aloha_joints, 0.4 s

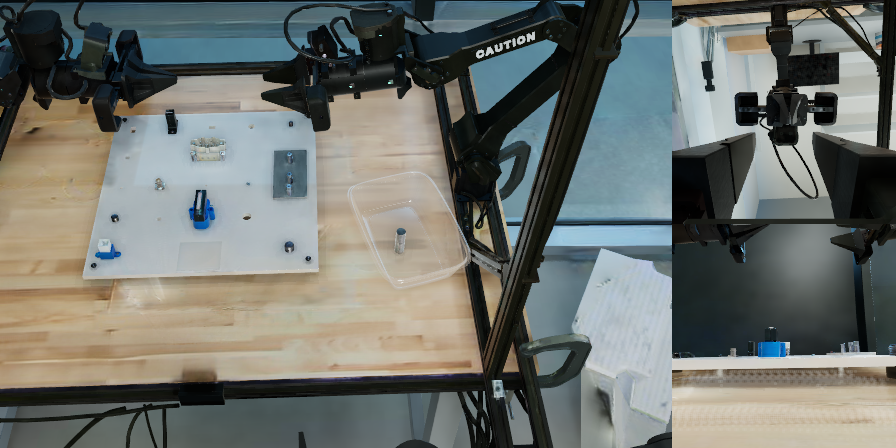R joints 4 52 33 11 4 4, 346 11 271, 99 0 -14, 1 100 7, 43. Camera 274 914 1015, -2 -64 -76, -100 3 0
[0.070, 0.899, 0.568, 0.195, 0.072, 0.075, 0.54]

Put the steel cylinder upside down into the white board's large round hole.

[0.226, 0.807, 0.608, -0.173, 0.192, 0.131, 0.52]
